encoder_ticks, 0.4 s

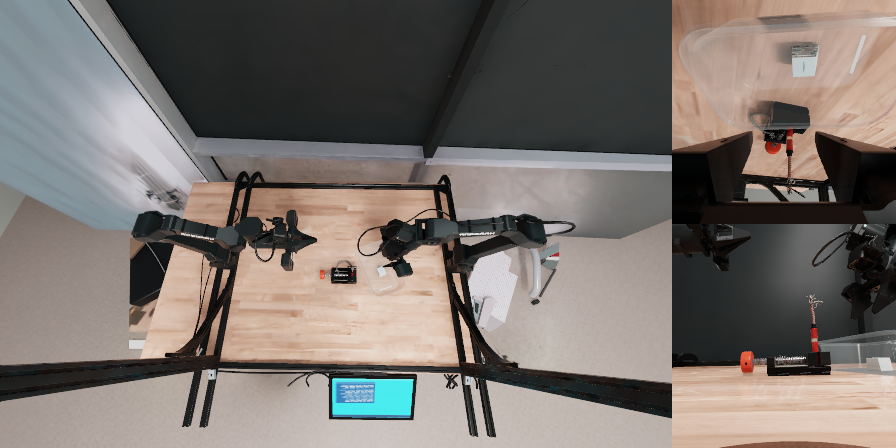R joints -5 71 43 -30 -12 -19, 303 9 115, 53 16 -83, -30 96 -1, 55. Camera 460 315 1058, 2 -42 -91, -100 -3 -1
1989,2857,2537,1703,1911,1832,55

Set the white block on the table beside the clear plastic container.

1992,2882,2546,1675,1914,1819,54
